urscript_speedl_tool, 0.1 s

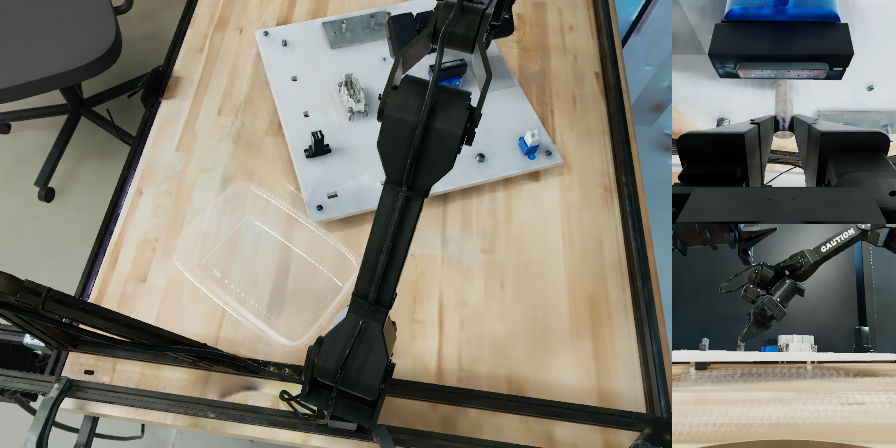R 152 623 673, -17 77 61, -96 0 -27, 16. Camera 692, 0 88 47, 100 0 0

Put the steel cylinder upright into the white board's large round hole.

speedl(in_tool([-0.008, 0.005, 0.012, 0.03, 0.11, -0.01]), a=5)
rq_move(255)
